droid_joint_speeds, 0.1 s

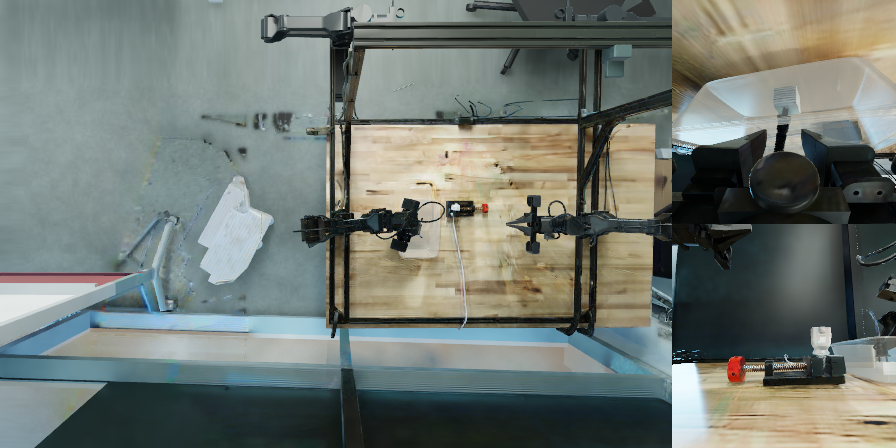R joints 4 65 16 2 14 14, 276 -20 55, 68 -19 -71, 27 96 0, 38. Camera -13 84 2009, 0 -5 -100, 100 0 0

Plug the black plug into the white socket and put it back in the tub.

[-0.03, 0.14, -0.02, 0.16, -0.01, -0.02, 0.60]
